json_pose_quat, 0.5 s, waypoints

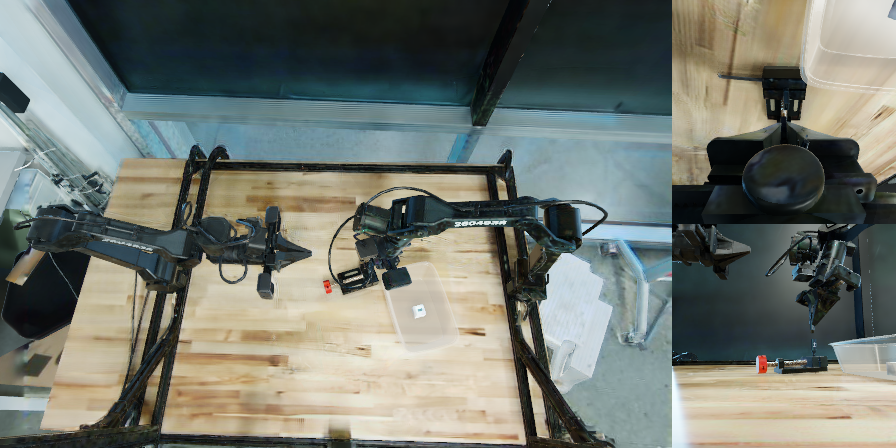R 390 -33 114, 30 10 -95, -33 94 -1, 6. Camera 465 287 1027, 2 -42 -91, -100 -3 -1
{"arm": {"position": [0.390, -0.033, 0.114], "rotation": [0.161, -0.166, 0.973, 0.025], "gripper": 0.006}}

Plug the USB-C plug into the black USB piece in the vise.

{"arm": {"position": [0.387, -0.033, 0.108], "rotation": [0.161, -0.167, 0.972, 0.023], "gripper": 0.000}}
